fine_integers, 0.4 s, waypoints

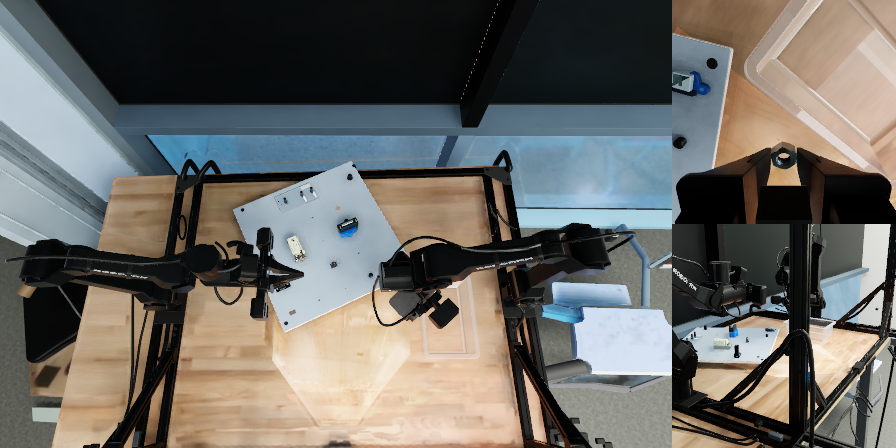R 275 21 105, 6 5 -100, -65 76 0, 20. Camera 433 229 1079, 3 -38 -92, -100 0 -3
27498,2060,10517,-10558,28848,400,1965

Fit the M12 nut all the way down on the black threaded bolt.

33694,-2408,9259,-19550,24015,329,0
